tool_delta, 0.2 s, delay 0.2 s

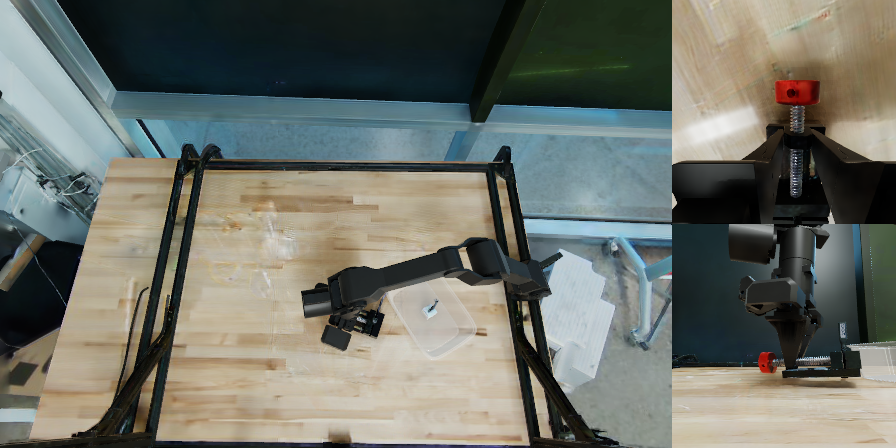R 25 1003 224, -6 100 3, 36 0 93, 20. Camera 1038, 0 91 42, 100 0 0

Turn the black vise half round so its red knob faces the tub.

R501499497501501500480
